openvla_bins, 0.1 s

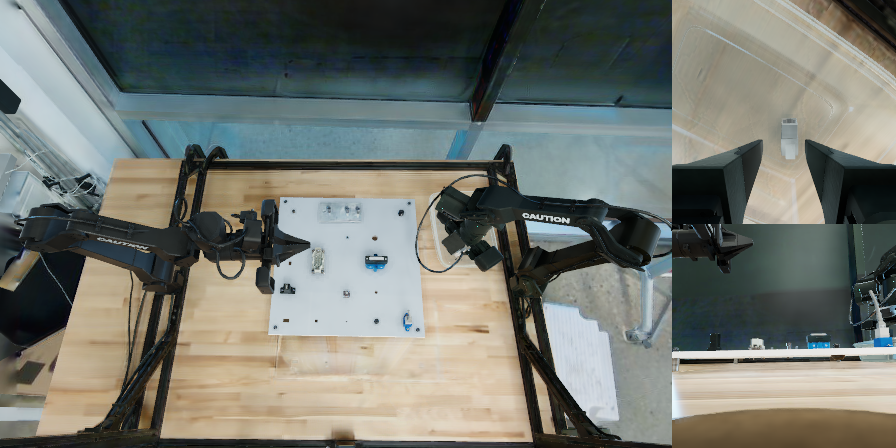R 332 58 1068, 0 42 91, 54 77 -35, 37. Camera 1031, 0 -43 -91

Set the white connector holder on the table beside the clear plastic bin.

128 129 129 128 128 128 121
